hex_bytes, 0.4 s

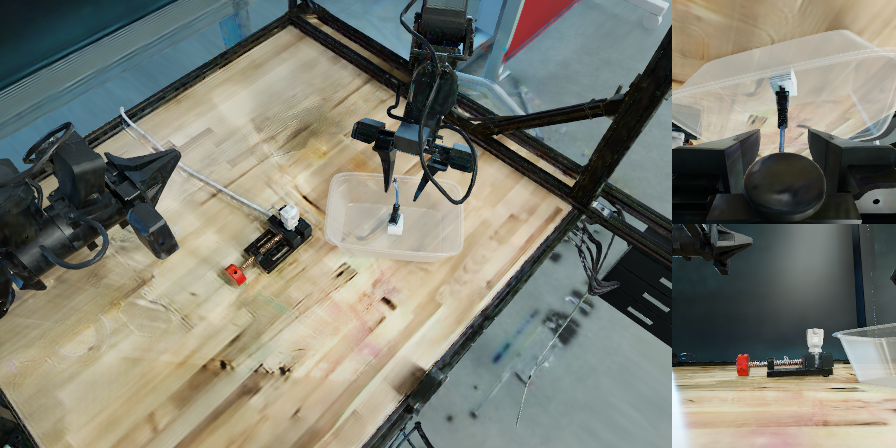R 100 656 491, -21 82 -54, 93 -1 -38, 43. Camera 747, 0 84 54, 100 1 0

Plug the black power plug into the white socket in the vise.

8147FD83C8008008007A3
